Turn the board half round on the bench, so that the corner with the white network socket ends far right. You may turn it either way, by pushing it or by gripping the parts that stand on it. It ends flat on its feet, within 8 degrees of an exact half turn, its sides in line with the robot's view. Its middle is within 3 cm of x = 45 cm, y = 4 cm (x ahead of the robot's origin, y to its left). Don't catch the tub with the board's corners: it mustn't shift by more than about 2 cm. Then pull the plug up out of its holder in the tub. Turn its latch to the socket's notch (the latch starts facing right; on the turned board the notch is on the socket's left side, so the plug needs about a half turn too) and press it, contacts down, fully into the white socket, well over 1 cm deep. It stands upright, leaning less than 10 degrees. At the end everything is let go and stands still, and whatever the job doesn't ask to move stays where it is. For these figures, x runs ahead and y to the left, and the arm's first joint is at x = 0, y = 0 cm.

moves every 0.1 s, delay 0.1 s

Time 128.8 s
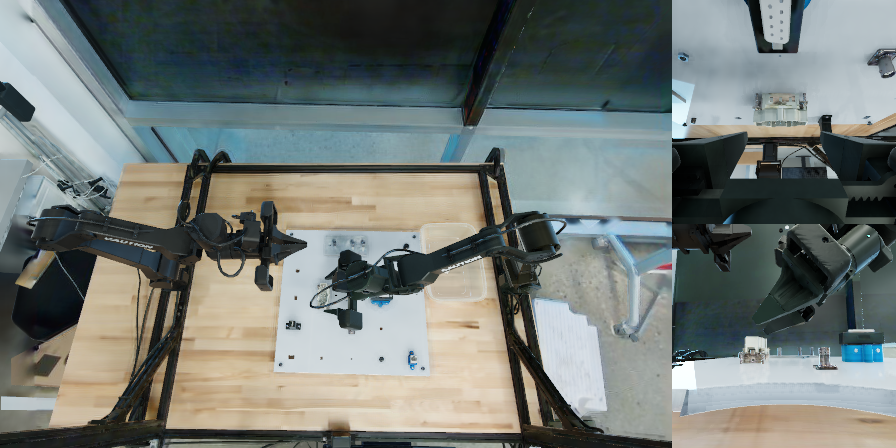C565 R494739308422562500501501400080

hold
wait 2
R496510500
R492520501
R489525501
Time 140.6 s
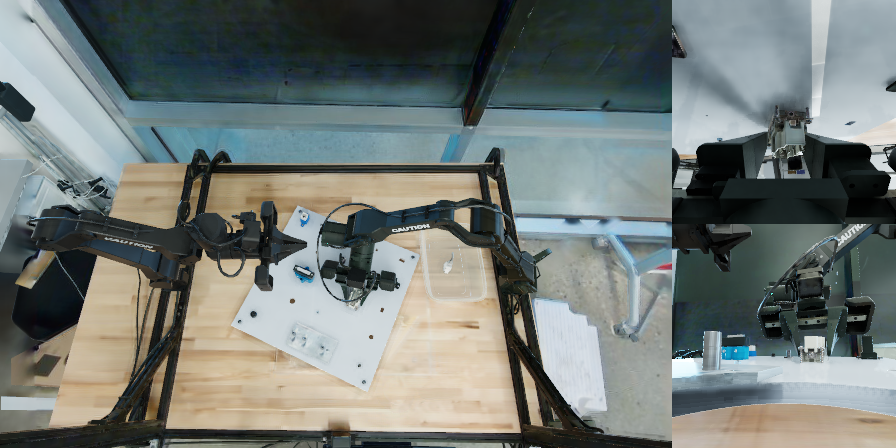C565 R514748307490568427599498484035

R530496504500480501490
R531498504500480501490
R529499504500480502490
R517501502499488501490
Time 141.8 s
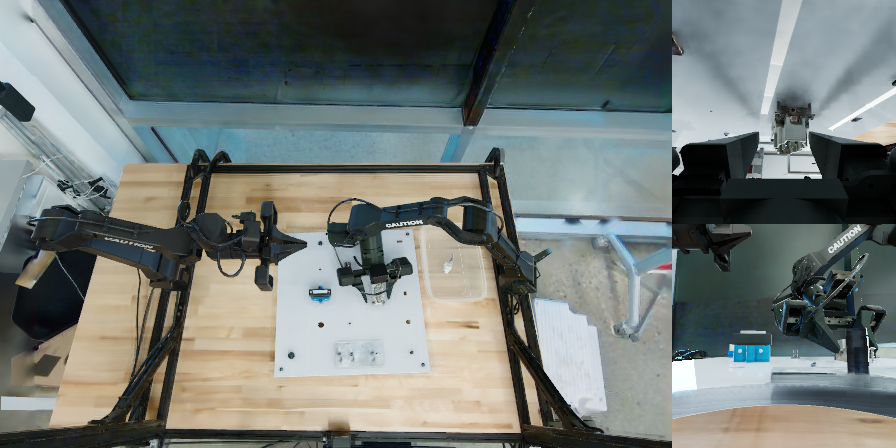C565 R528747309514566426598502520054

R500489502504506497500
R501478504507512493500
R504472507509516491500
R508472508509517491500
R506483505506510494500
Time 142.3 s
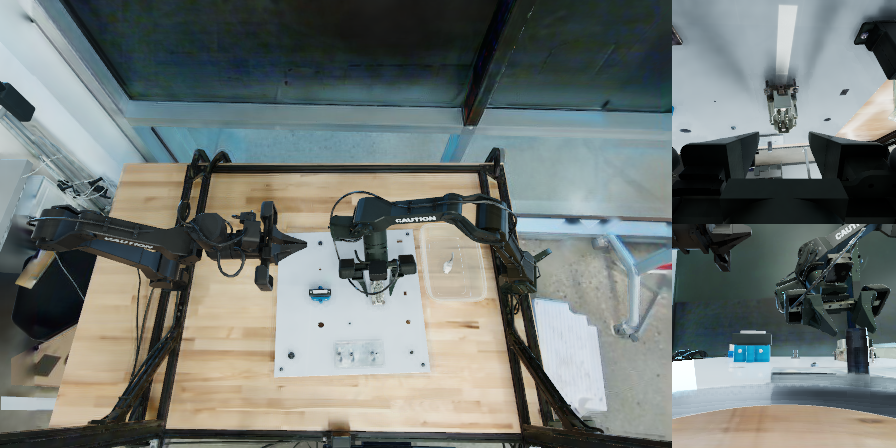C565 R529739311509572431600491503054

R502495502502503498500
hold
hold
hold
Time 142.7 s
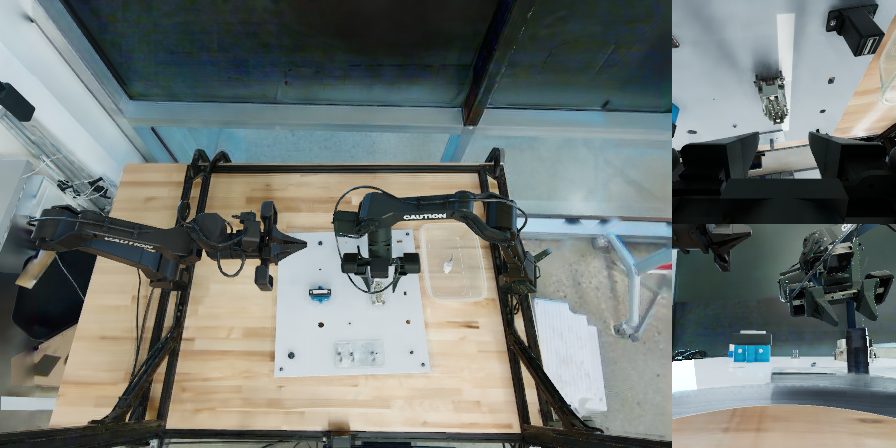C565 R530736311507574433599488497054

hold
R504498503504507496500
R508497506507513493500
R509497508509516491500
R509497508509516491500
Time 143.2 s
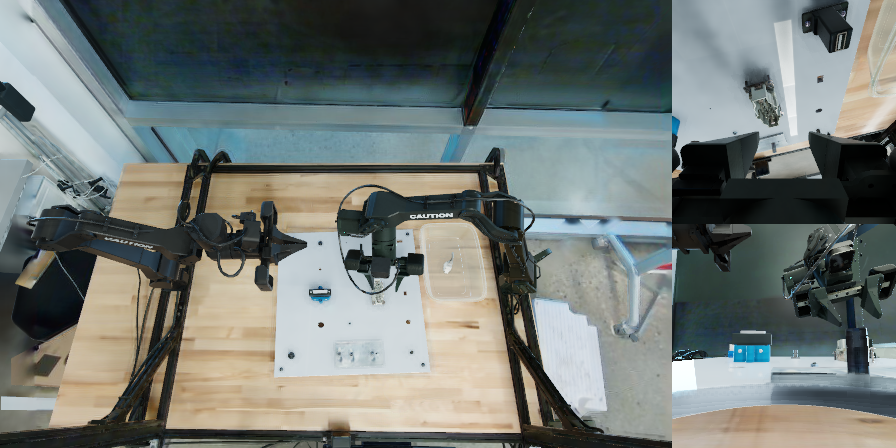C565 R532735313505577437597481485054

R510496508510516491495
R511496508509516490495
R510496508509516491500
R510497508509516491500
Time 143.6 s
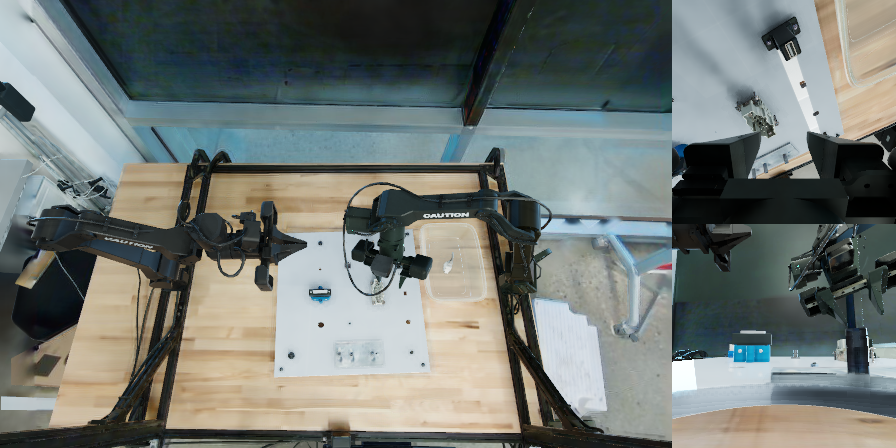C565 R536733315503585447589473462050

R510497509510516491500
R510496508509516491500
R510496508509516491500
R510497508509516491500
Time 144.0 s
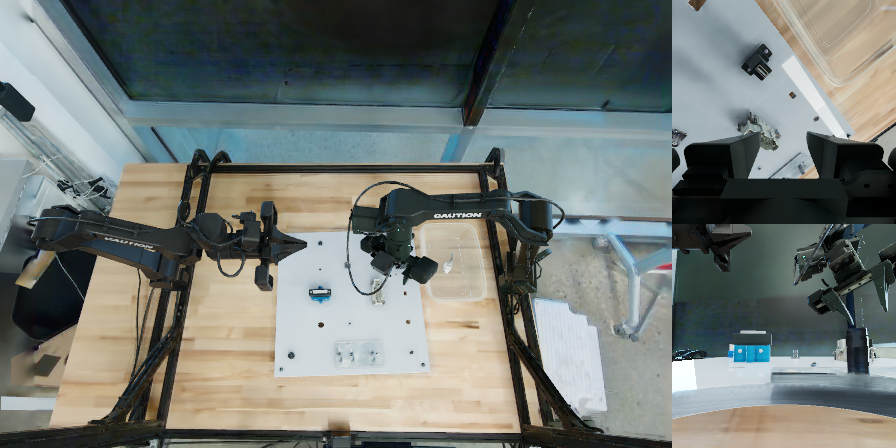C565 R540732318503591458574469440050

R511496508509516491495
R511496508509516491495
R512497508509516490500
R512497509509516490500
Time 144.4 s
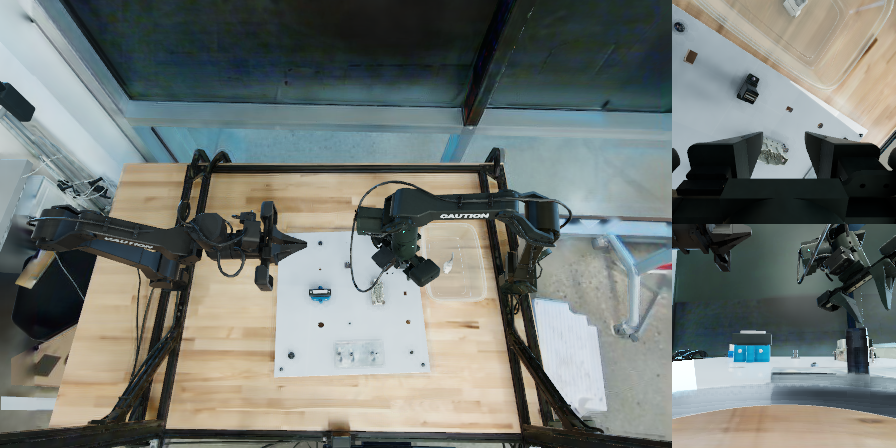C565 R544730321507595468555470422045

R516499510509516491500
R519500510510516491500
R521502511510516491500
R521502512509516491500
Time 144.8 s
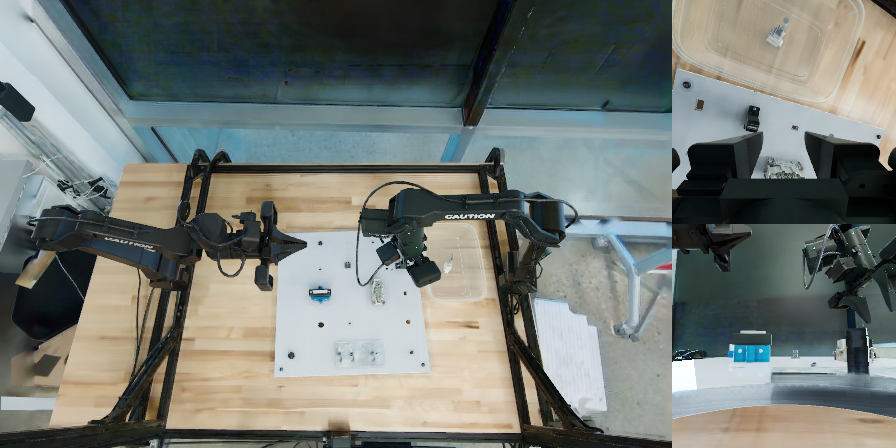C565 R550730324514597479532475409045

R522502511509516491500
R521502511509516491500
R513501507506509494500
R511500507505508495500
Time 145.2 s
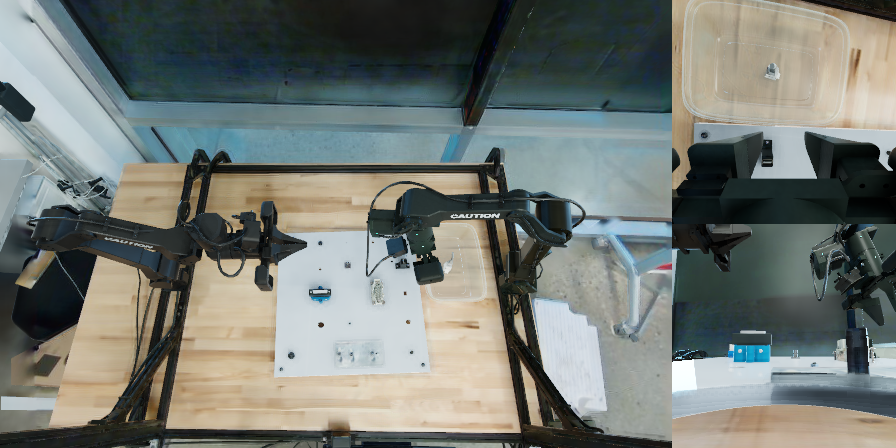C565 R558731328523597487510484402045

R513500507505509495500
R514501507506510495500
R508501504504506497500
R506500503503505497495
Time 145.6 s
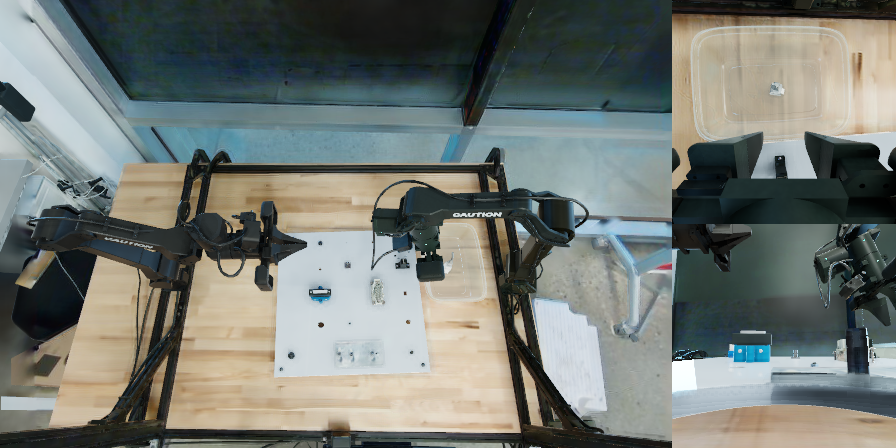C565 R562731331527596491498491400045

R506500504502505497495
R506501504503505497500
R506501503503504497500
R506501502502504498500
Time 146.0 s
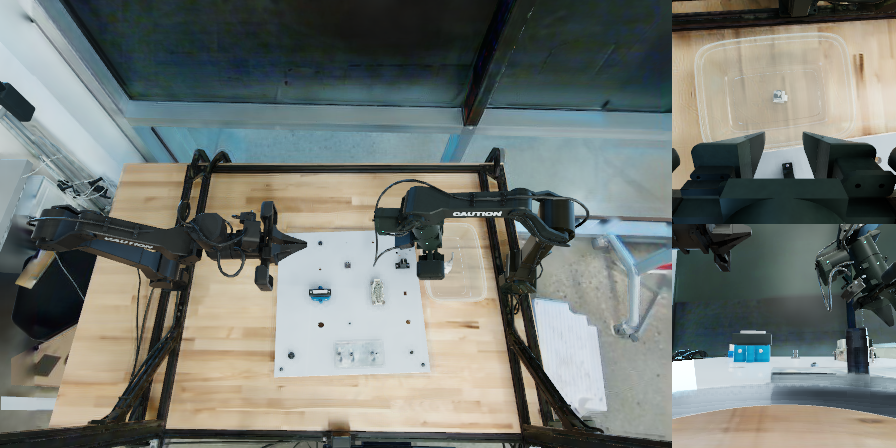C565 R564731332530595492491494401041

R506500503502504498500
R506500503502504497500
R503500502502502498500
hold
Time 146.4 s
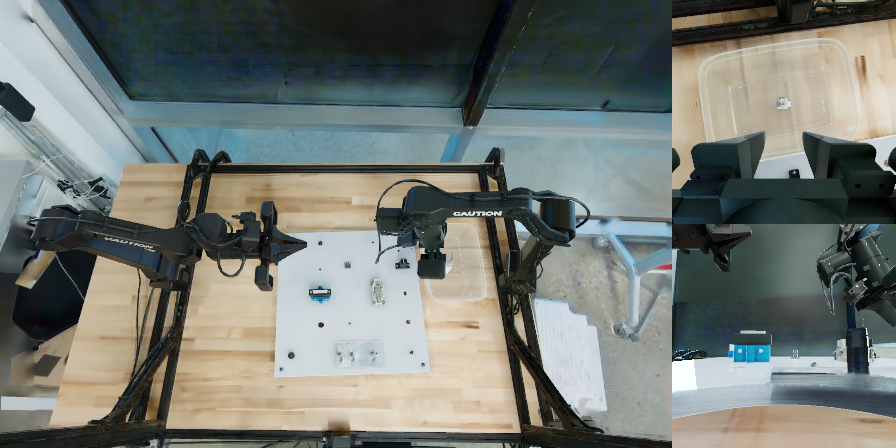C565 R566731333533594493486498401041

hold
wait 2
R508508499499501496495
R516516498498501492495
R520520497498500489492
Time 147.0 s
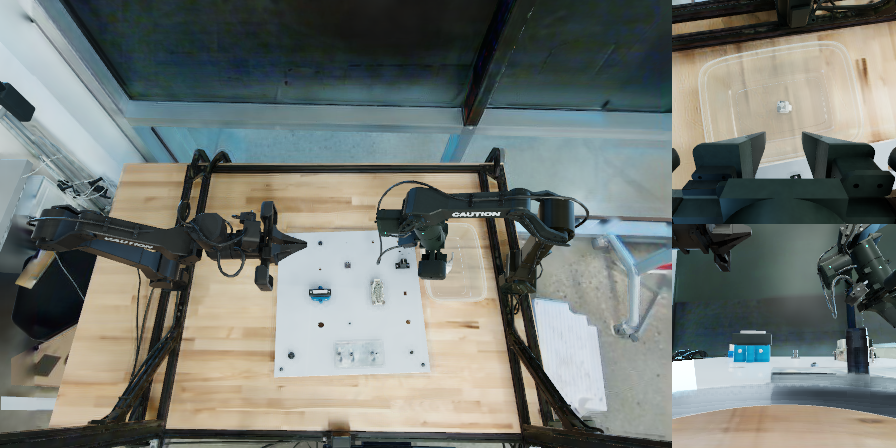C565 R568733332537593493486498401038

R519519497498500490494
R516517498499500492493
R513515498499500494500
R509513498499500496494
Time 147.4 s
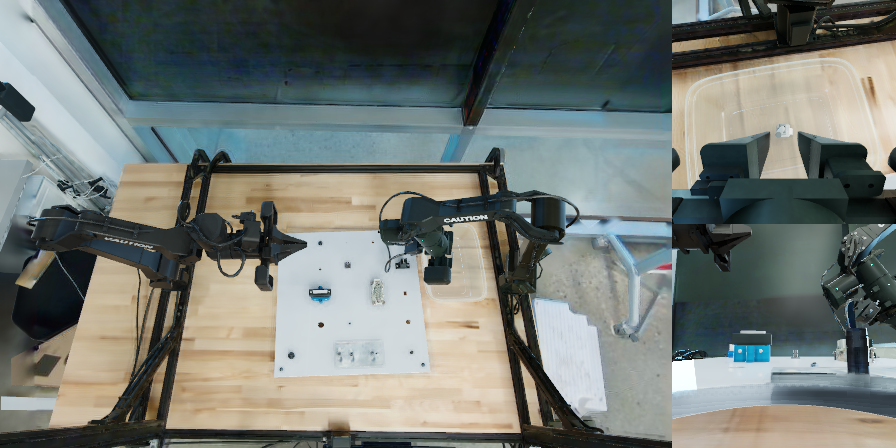C565 R575741331548587490485497401029

R507512499
R504507500500500499474
R502503500500500500476
R500500500500500500488
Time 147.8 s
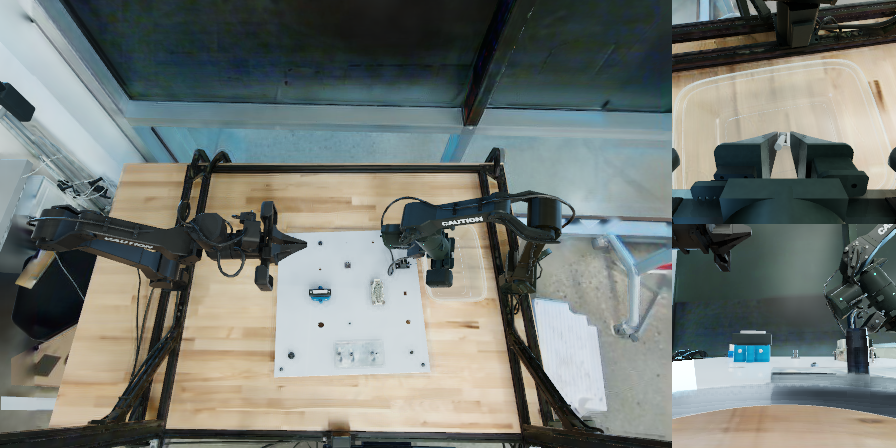C565 R578744331550586490485497401011

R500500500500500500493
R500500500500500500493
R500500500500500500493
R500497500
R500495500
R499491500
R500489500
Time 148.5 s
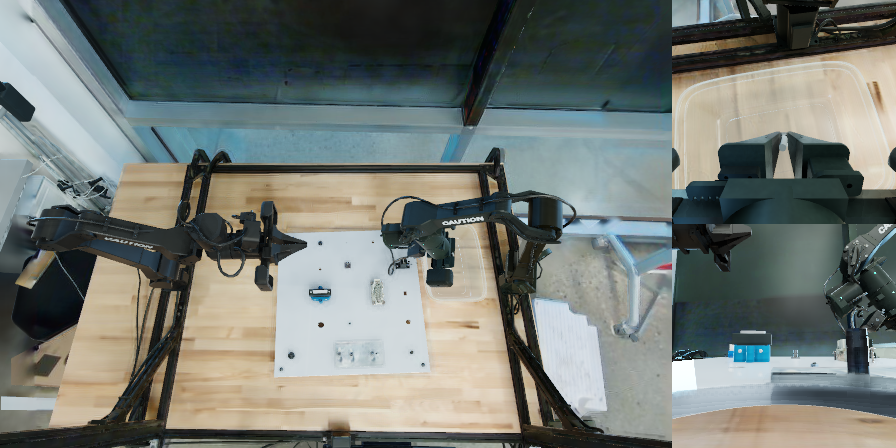C565 R578743331550586490485497401008

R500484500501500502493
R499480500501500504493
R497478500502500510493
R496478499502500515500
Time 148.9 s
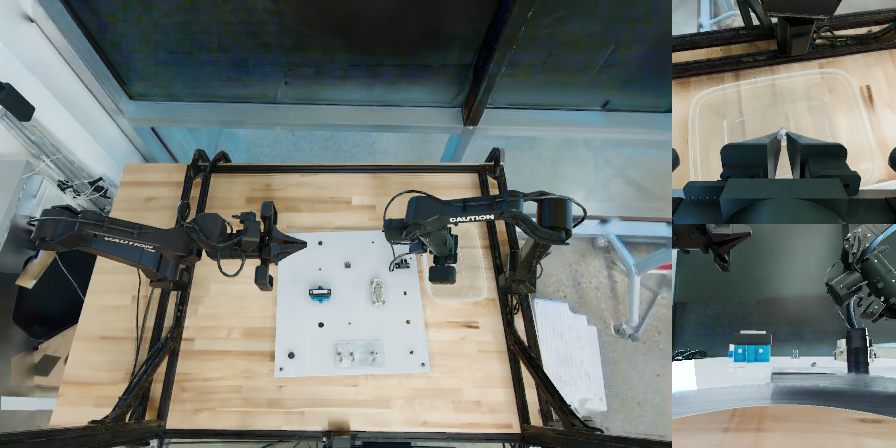C565 R577737331547588491485498401003

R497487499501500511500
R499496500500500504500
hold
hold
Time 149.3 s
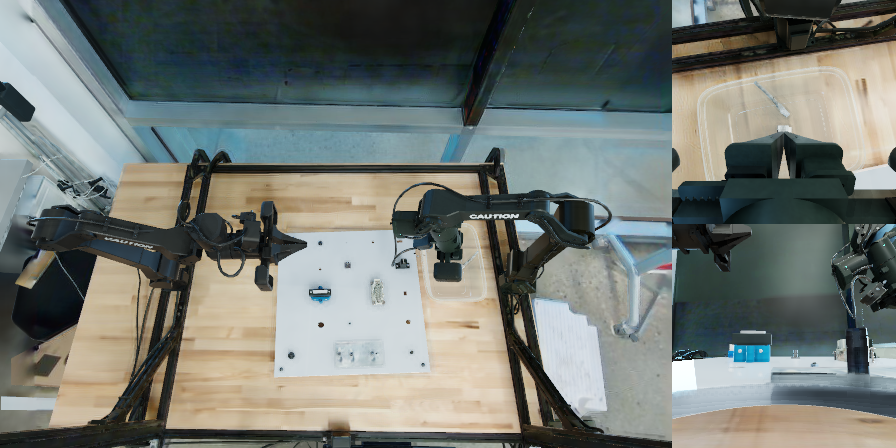C565 R576732331536593492485498401000

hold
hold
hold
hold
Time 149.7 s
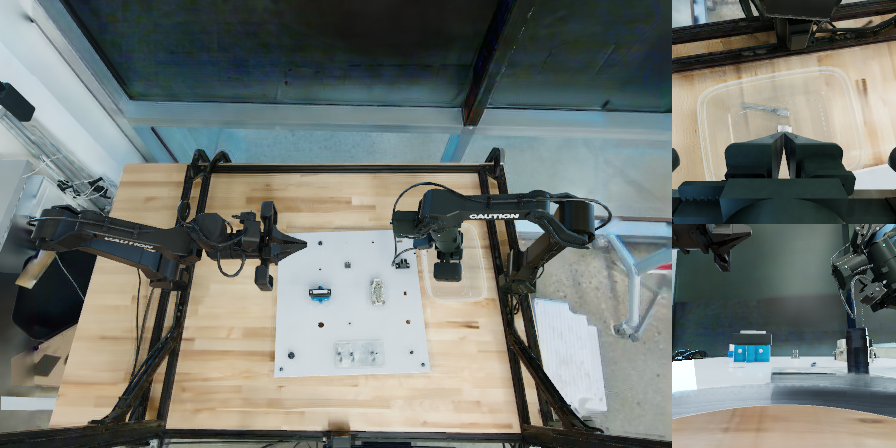C565 R577732331536593492485498401000

hold
R491498497497494504514
R482498494493488508508
R477497492491484511509
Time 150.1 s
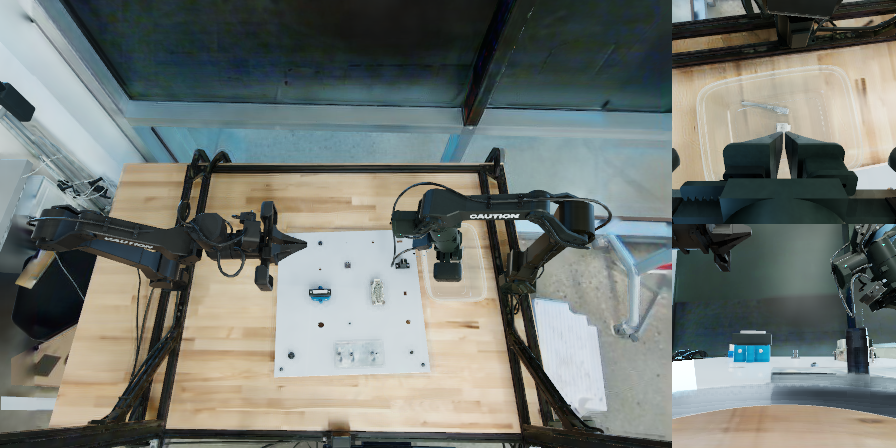C565 R575732331534594492490495401006

R476497492491484511500
R477497491491484511508
R477497491490484511506
R477497492490484511510
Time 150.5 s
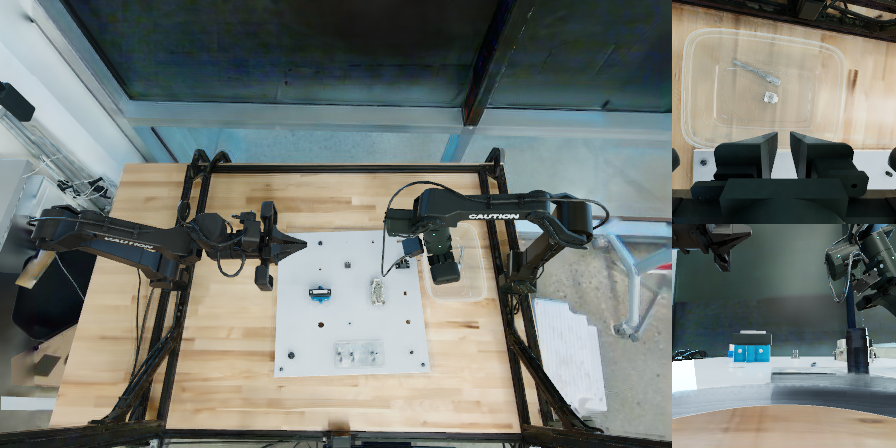C565 R566731327522597485514482403014

R477497492491485511507
R477497492491485511510
R476496492491484511507
R476497492491484511509
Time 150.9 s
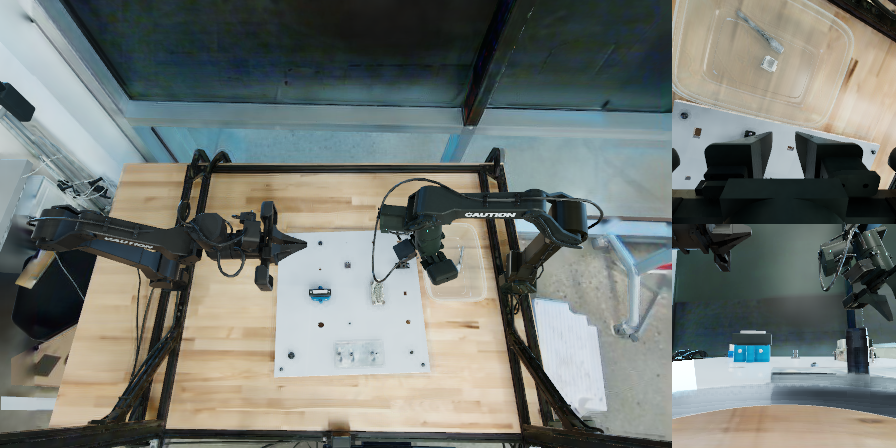C565 R558730325512596476537473411026

R477497491491484511506
R479498491491484510508
R480500492491484510505
R481501493490484511506
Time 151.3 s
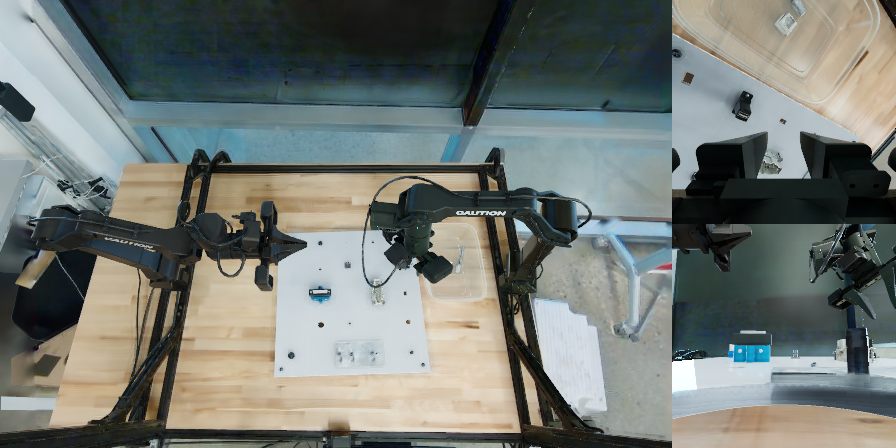C565 R549729322504594466559470425036

R483503493490485511500
R483503493491485511505
R483503493491484511500
R483502494491484511505
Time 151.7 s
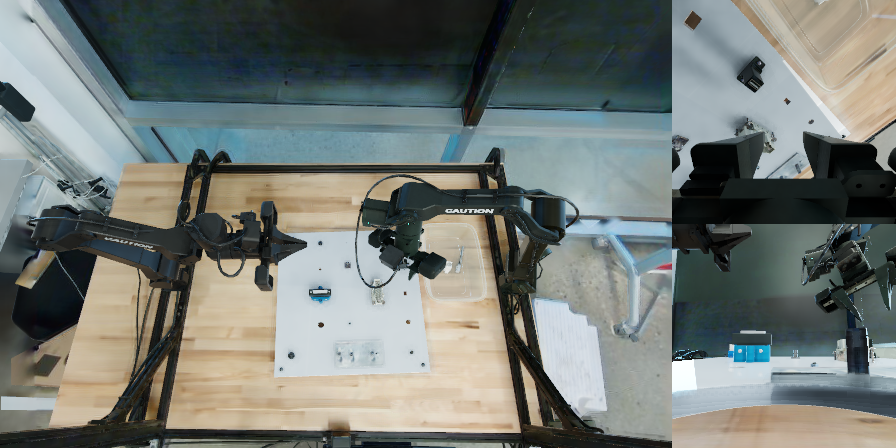C565 R542730319499589454577471444042

R483502493491484511500
R483502493491484511505
R484502493491484511500
R485503493491484511505
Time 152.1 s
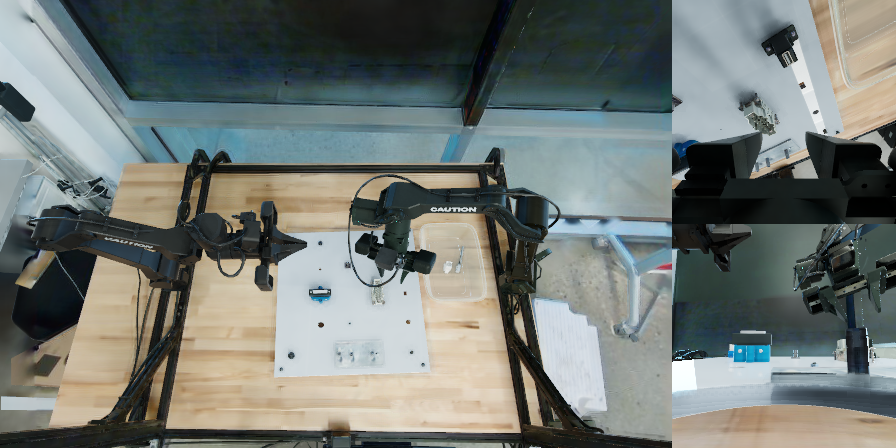C565 R536732317498582442591478466048

R485504493491484510500
R491502496494491506500
R494504496495492506500
R496507495494491506500
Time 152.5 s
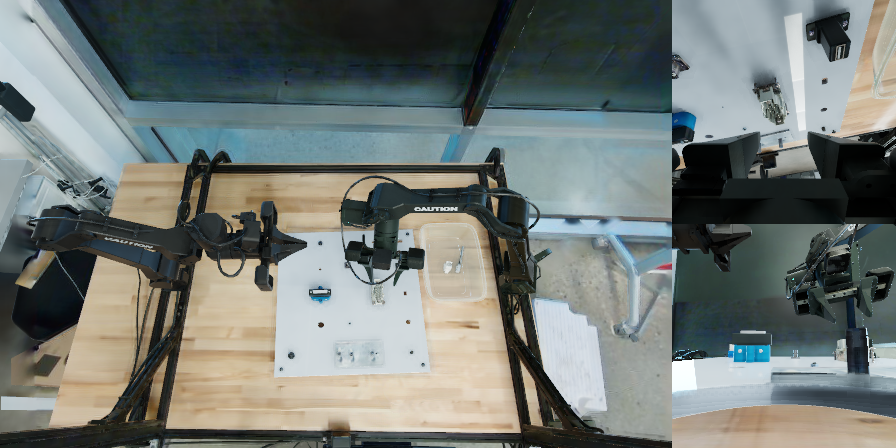C565 R531734316499575434598487484052

R496507495494490507500
R497505496495492506500
R497504497496494504500
R497505497496494504500
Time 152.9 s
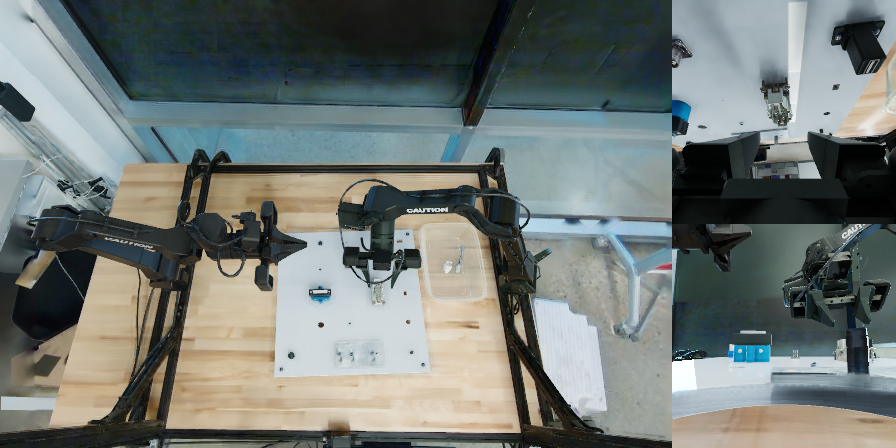C565 R529736314501570428600495496052

R498505497497494504500
R498505498497494504500
R498503498498496503500
hold
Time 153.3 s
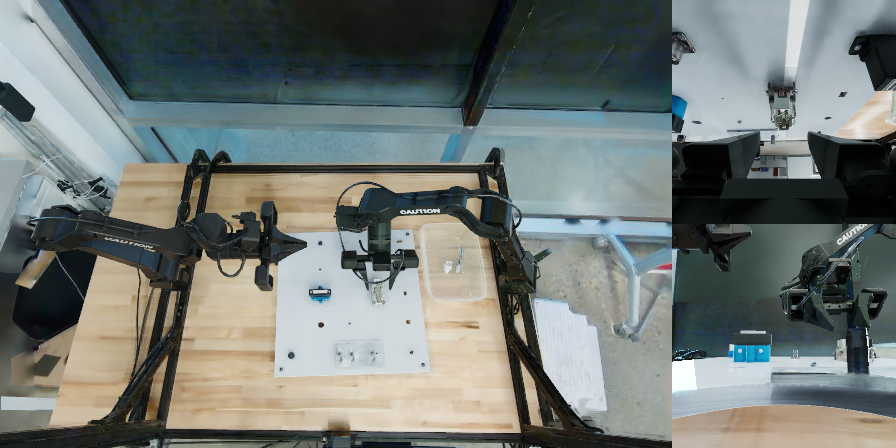C565 R529739313503567426600500504052

hold
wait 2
R500509496
R500520492499499500500
R501525490
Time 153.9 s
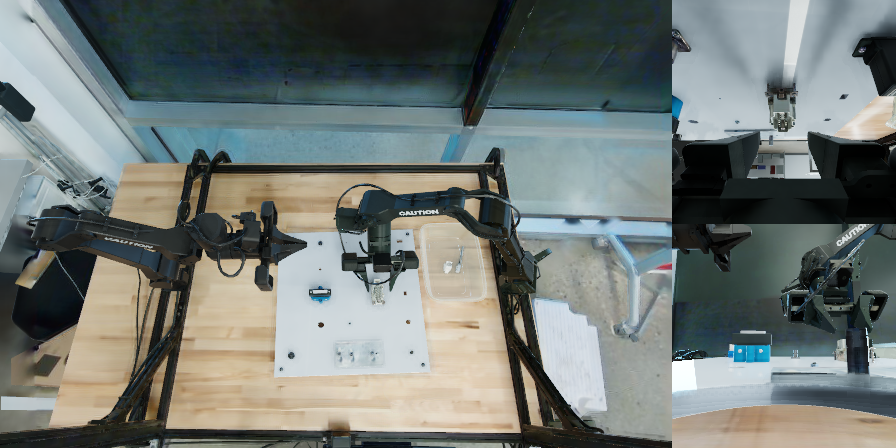C565 R529741312504566425600500505052

R500525490
R500515494
R500506497
R500500500500500501492
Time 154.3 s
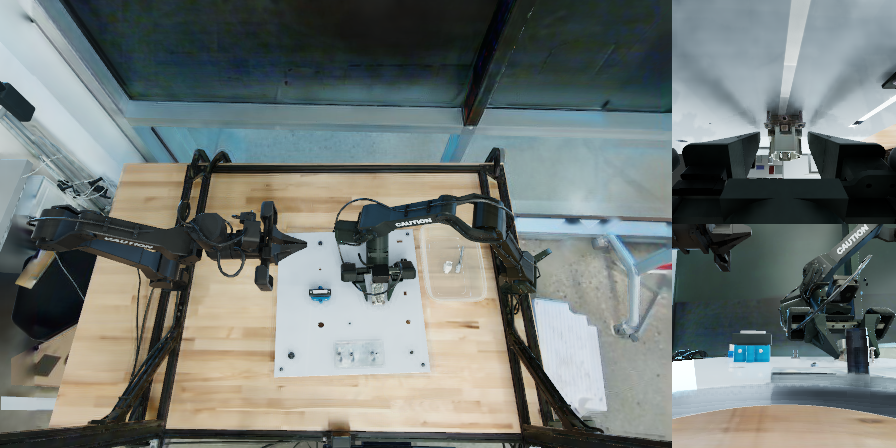C565 R529749309504566425600501506052

R500500500499500501492
R500499500500500501495
hold
hold
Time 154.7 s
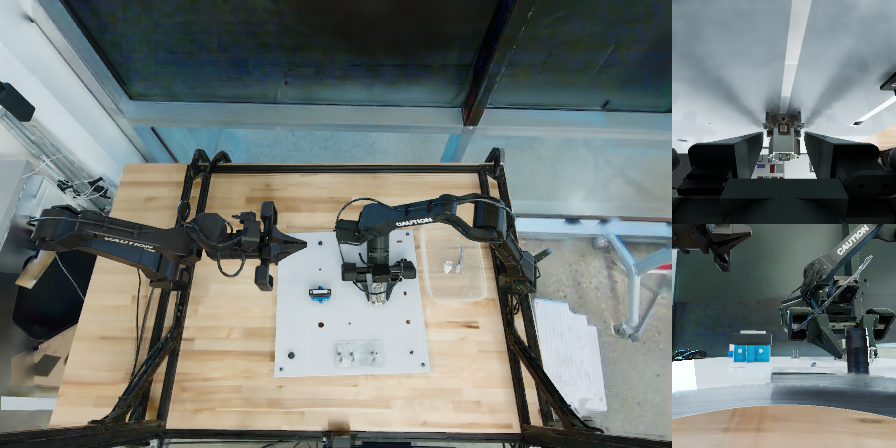C565 R529749309503565424600501506045

hold
R500500500500500500460
R500500500500500500460
R499500500500500500469
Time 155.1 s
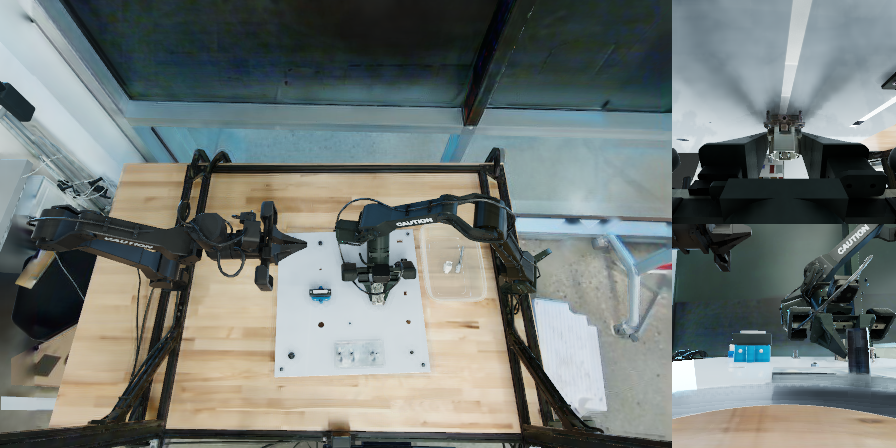C565 R529749309503566425600502506032

R500500500500500500470
R500500500500500500470
R493496500
R486491500
R481491500500503500490
R479493499499507501490
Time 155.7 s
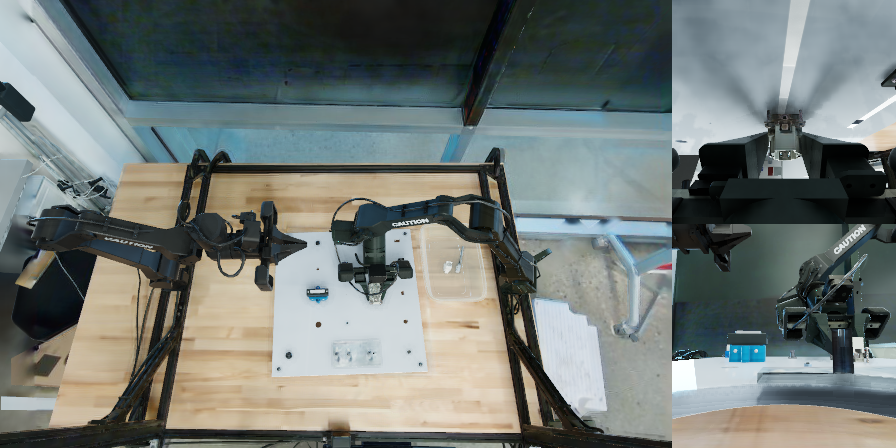C565 R526749309505567426600500506032

R479494499499512501490
R480494499499515501490
R483494498499517502490
R485494497499517502490
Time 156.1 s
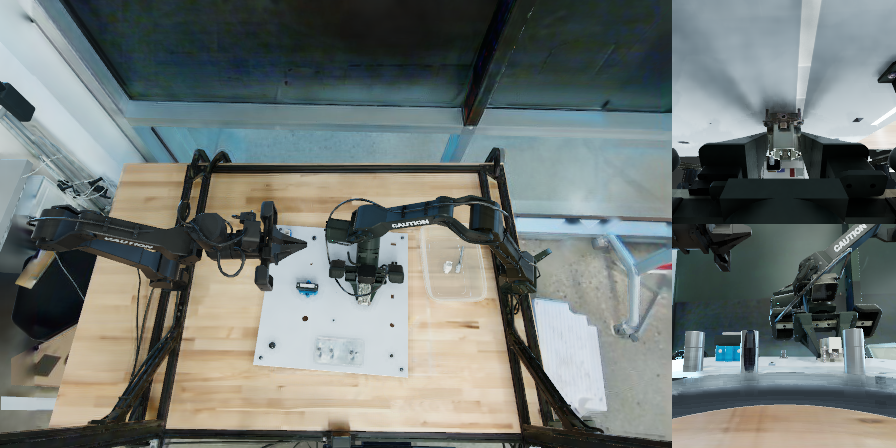C565 R519749309493567426600500490032

R487494496499517501490
R486493496498517501490
R486494496498517501490
R485494496499516501490
